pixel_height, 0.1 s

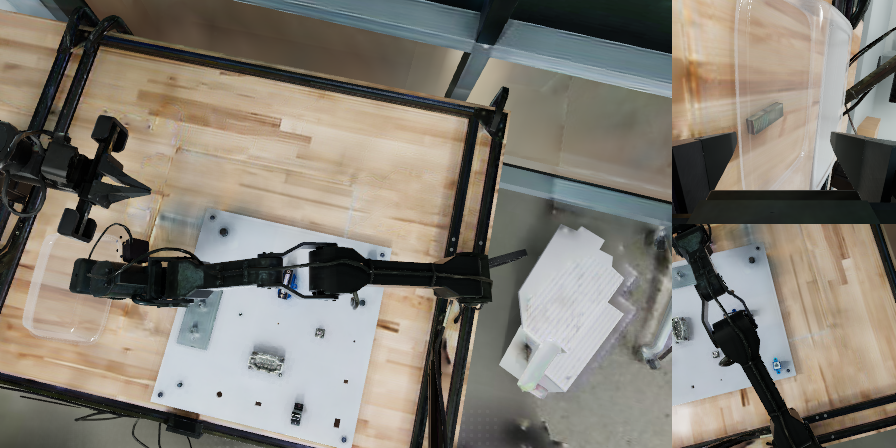R -455 942 99, -84 54 8, -54 -84 5, 79. Camera 991, 0 98 22, 100 0 0

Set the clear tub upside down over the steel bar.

R104282052500500501501
